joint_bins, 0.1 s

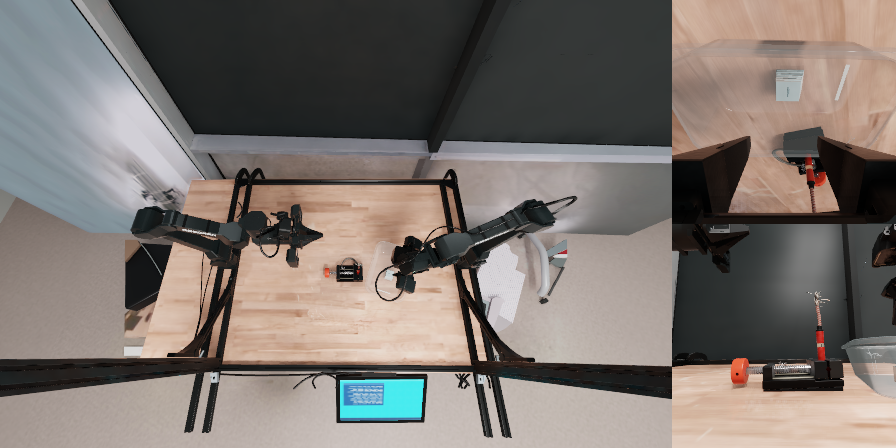R joints 18 74 46 -40 13 32, 280 52 101, 43 -11 -90, 27 96 2, 54. Camera 484 338 1043, 1 -43 -90, -100 -1 -1

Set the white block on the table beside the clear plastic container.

128 130 128 127 128 129 173
